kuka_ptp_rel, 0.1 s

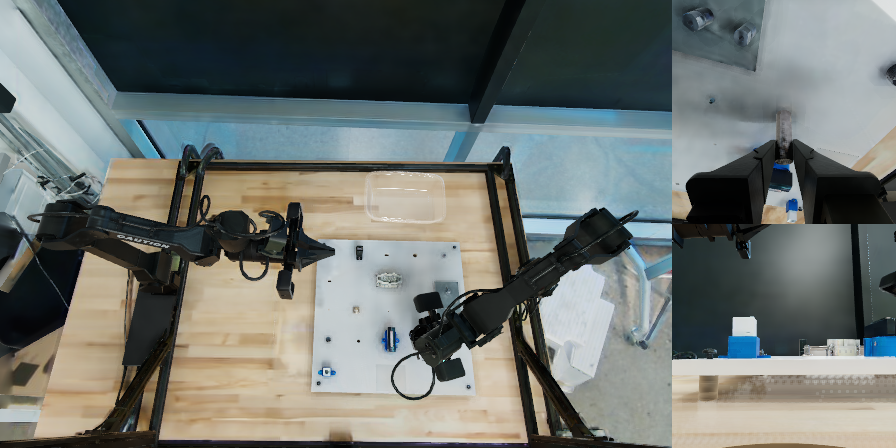R joints 32 89 51 -36 9 17, 274 144 70, 30 1 -95, -24 97 -6, 16. Camera 482 304 1059, 0 -42 -91, -100 -1 1

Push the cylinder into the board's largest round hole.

PTP_REL {A1 -0.05, A2 0.41, A3 0.20, A4 0.18, A5 -0.02, A6 -0.05}
GRIP(0.0)
